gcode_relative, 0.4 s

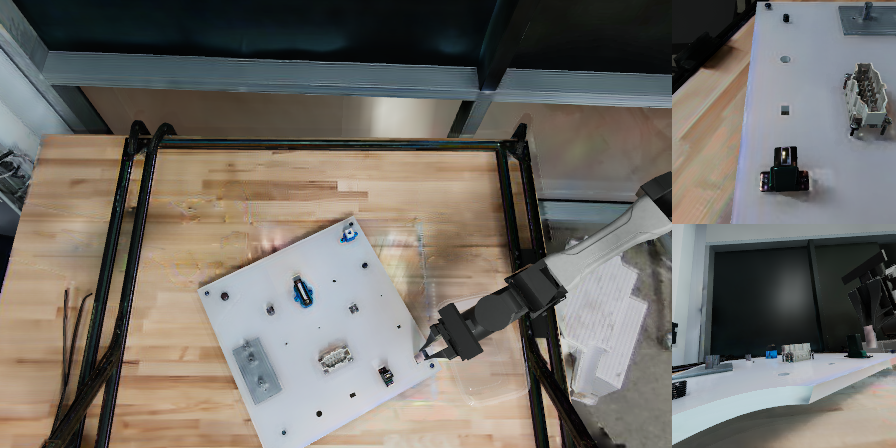R 255 143 90, 75 41 -52, 47 -88 -1, 13. Camera 452 269 1052, -2 -38 -93, -100 0 2

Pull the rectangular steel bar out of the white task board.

G91 G1 X1.7 Y0.2 Z3.8 A-1.4 B1.9 C2.5 S0.0
